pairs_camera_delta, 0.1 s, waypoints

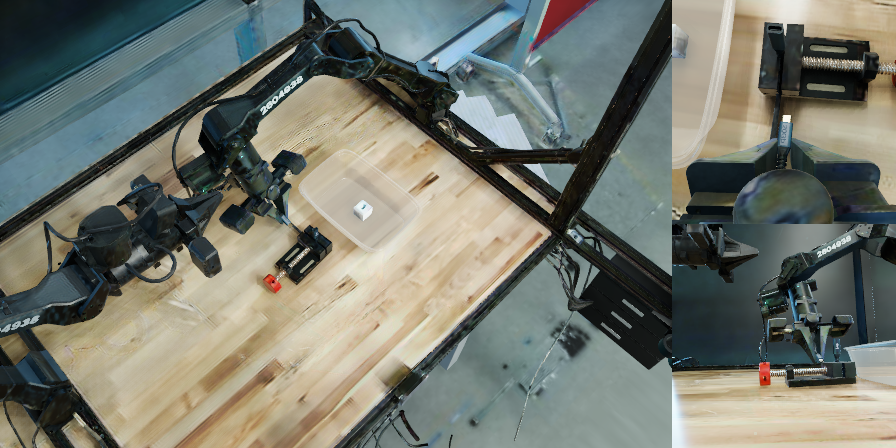R -104 -14 1266, 38 64 67, -60 72 -35, 10. Camera 1125, 0 -51 -86

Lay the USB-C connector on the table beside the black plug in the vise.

position x=-1 y=+20 z=+18 rotation rx=-1.0 ry=+0.8 rz=-0.4 grip=-10
